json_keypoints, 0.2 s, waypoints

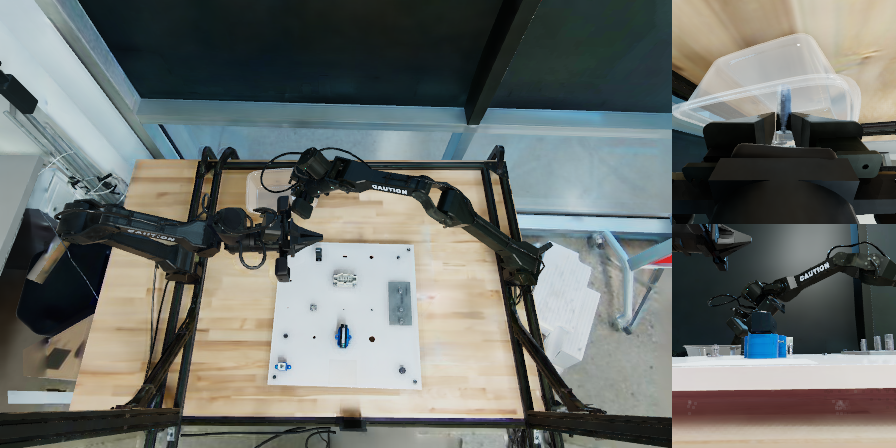R 623 -253 57, 68 -20 -70, 29 96 1, 16. Camera 500 314 1046, 0 -42 -91, -100 1 0
{"arm": {"points": [541.7, -228.9, 141.7, 618.1, -270.4, 57.1, 628.5, -236.3, 57.3]}}

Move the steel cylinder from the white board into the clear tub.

{"arm": {"points": [542.2, -228.6, 138.3, 620.3, -262.6, 53.2, 626.2, -243.5, 53.4]}}
